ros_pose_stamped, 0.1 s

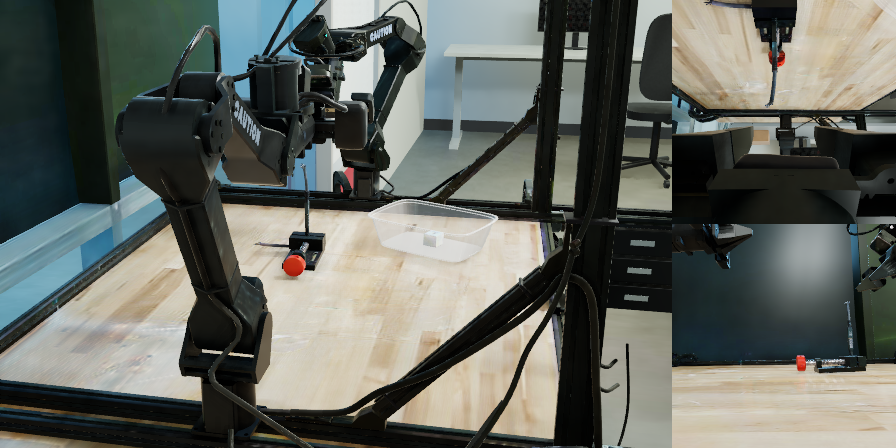R 274 -47 203, 83 4 -56, -4 100 1, 57. Camera 1664 246 489, -94 -17 -30, -18 98 0
pose: {position: {x: 0.2743, y: -0.0471, z: 0.2034}, orientation: {x: -0.016, y: 0.883, z: 0.016, w: 0.468}}
gripper: {position: 0.0570}

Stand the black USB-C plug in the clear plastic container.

pose: {position: {x: 0.2526, y: -0.0551, z: 0.1779}, orientation: {x: -0.025, y: 0.919, z: 0.016, w: 0.392}}
gripper: {position: 0.0474}
